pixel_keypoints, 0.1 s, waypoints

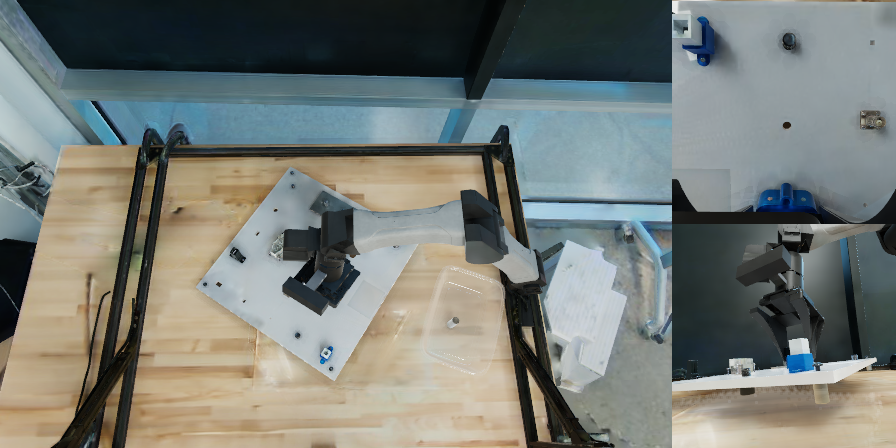R -2 121 1034, -11 61 78, -84 -47 26, 53. Camera 1071, 1 -39 -92

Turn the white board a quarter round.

R510529514515582516501575504
